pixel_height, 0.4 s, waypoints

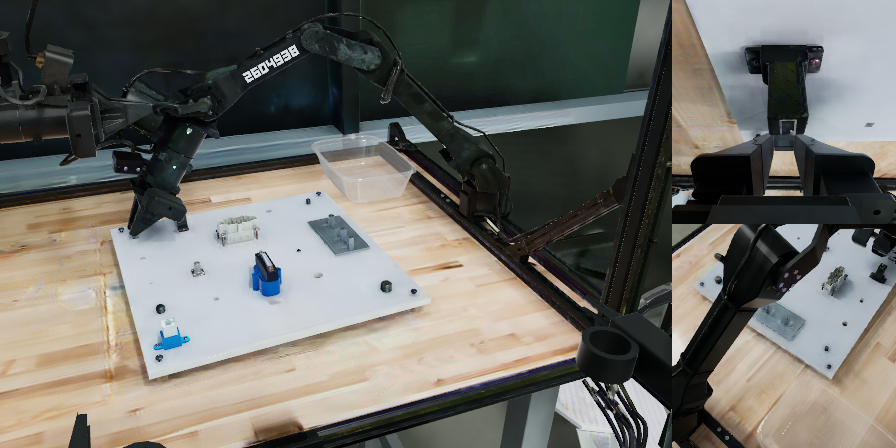R -323 475 889, -52 82 -24, 42 -1 -91, 16. Camera 522, 0 47 88, 100 0 0

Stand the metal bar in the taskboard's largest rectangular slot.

R135228046499500500529
